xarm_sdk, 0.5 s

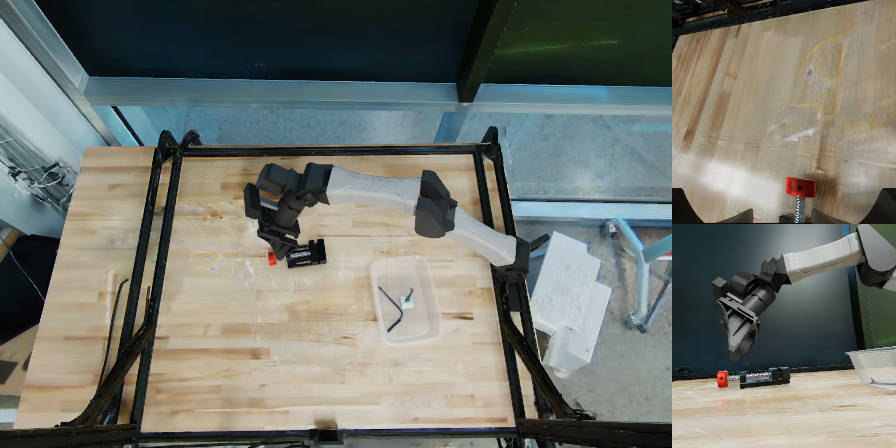R 576 -46 74, 55 43 -71, 20 -90 -39, 50. Camera 445 322 1072, -1 -40 -92, -100 1 0
arm.set_servo_cartesian([575.8, -45.9, 73.7, -151.2, -35.3, -5.4])
arm.set_gripper_position(575)

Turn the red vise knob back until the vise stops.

arm.set_servo_cartesian([599.4, -49.4, 46.7, -135.3, -36.4, -19.2])
arm.set_gripper_position(576)
